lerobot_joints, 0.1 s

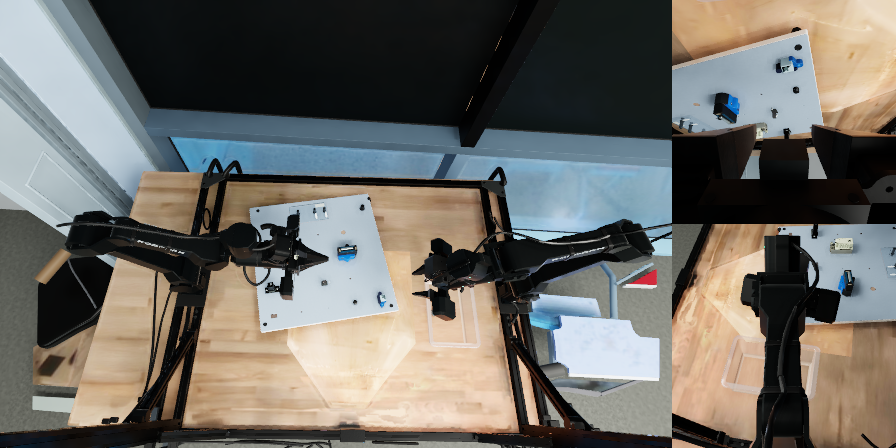R joints 10 62 45 -31 8 12, 306 29 170, 68 -2 -73, 7 100 4, 48. Camera 525 308 1057, -2 -44 -90, -100 -3 3
{"j1.pos": 9.8, "j2.pos": 61.7, "j3.pos": 45.0, "j4.pos": -30.9, "j5.pos": 8.0, "j6.pos": 11.5, "grip.pos": 60}

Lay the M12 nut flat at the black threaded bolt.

{"j1.pos": 12.6, "j2.pos": 64.5, "j3.pos": 47.1, "j4.pos": -40.0, "j5.pos": 8.3, "j6.pos": 15.3, "grip.pos": 61}
